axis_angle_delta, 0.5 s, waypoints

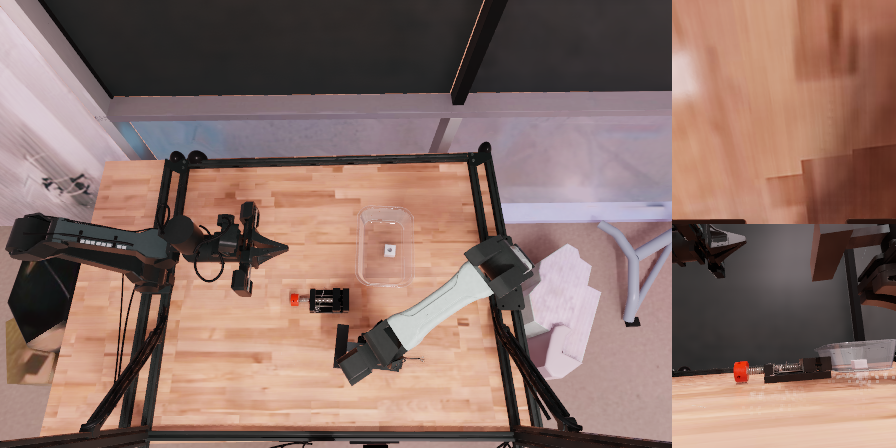R 298 210 34, -3 -1 -100, -12 -99 2, 9. Camera 441 312 1067, 0 -40 -92, -100 1 0

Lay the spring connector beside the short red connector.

position: 0.5 -2.0 -1.3; rotation: 0.44 -0.87 0.23 1.6; gripper: 0.0
